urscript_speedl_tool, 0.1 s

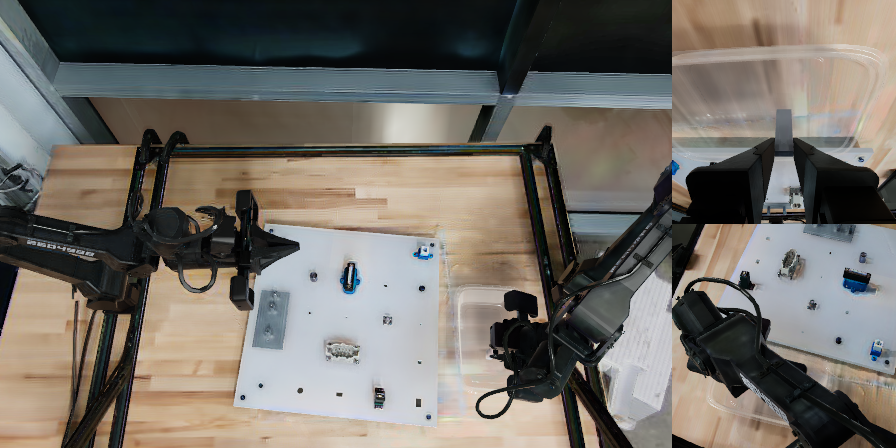R 295 961 188, -41 91 4, -11 0 -99, 16. Camera 1043, 0 91 42, 100 0 0

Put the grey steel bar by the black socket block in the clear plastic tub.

speedl(in_tool([0.023, -0.002, 0.046, 0.00, 0.00, 0.00]), a=5)
rq_move(255)
